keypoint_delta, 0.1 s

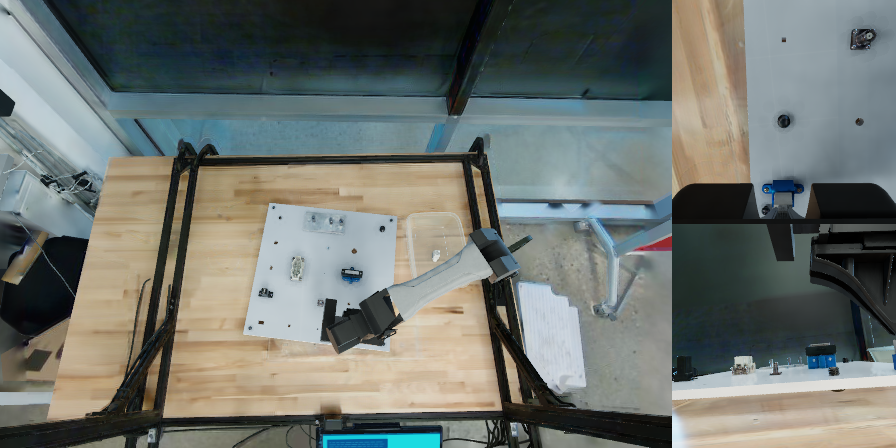R 102 987 120, -13 99 1, 11 0 99, 7. Camera 1066, 1 92 39, 100 -1 0

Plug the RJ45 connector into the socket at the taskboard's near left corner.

R500500500497500478502500522
